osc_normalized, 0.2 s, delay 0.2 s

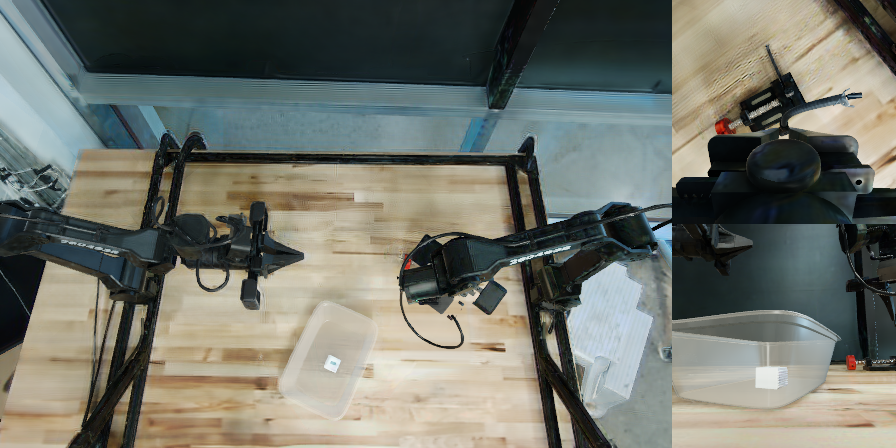R 227 -22 121, -16 -33 -93, -81 59 -8, 10. Camera 465 296 1044, 1 -42 -91, -100 -2 0

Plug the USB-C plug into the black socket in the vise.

[-0.052, -0.063, -0.015, -0.091, 0.102, 0.038, 1.00]
